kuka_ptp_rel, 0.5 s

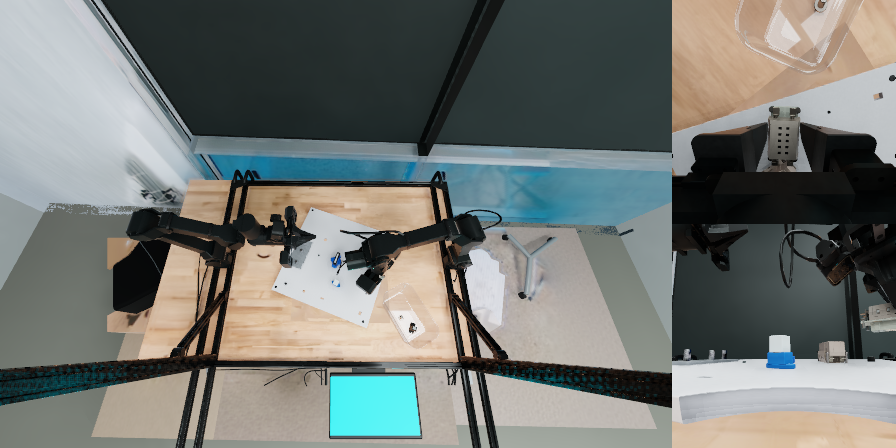R joints 10 108 87 -76 -7 48, 313 80 108, -14 10 -99, 61 79 -1, 33. Camera 467 311 1029, 0 -42 -91, -100 -2 0

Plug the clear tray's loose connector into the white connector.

PTP_REL {A1 -9.84, A2 5.71, A3 7.88, A4 2.65, A5 -2.26, A6 32.46}
GRIP(0.0)
